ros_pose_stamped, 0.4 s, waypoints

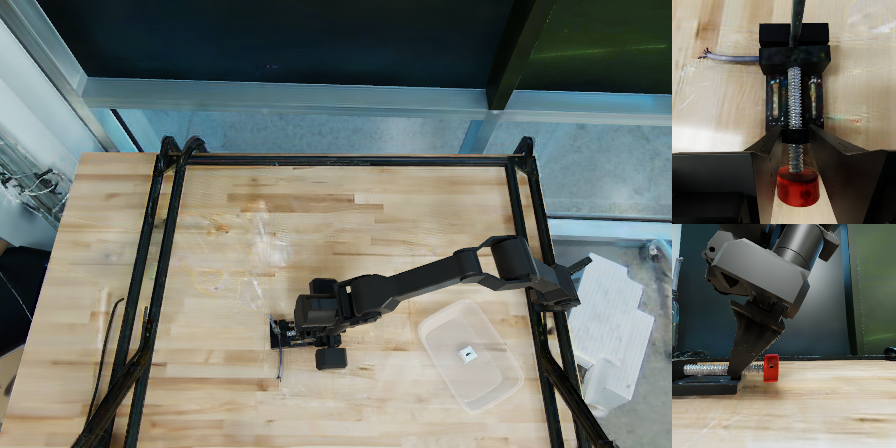R 522 85 28, 44 5 -90, 12 -99 0, 20. Camera 469 306 1045, 1 -43 -90, -100 -2 0
pose: {position: {x: 0.5222, y: 0.0853, z: 0.0279}, orientation: {x: -0.972, y: -0.059, z: -0.226, w: 0.013}}
gripper: {position: 0.0199}

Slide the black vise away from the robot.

pose: {position: {x: 0.5231, y: 0.0853, z: 0.0274}, orientation: {x: -0.972, y: -0.059, z: -0.228, w: 0.014}}
gripper: {position: 0.0340}
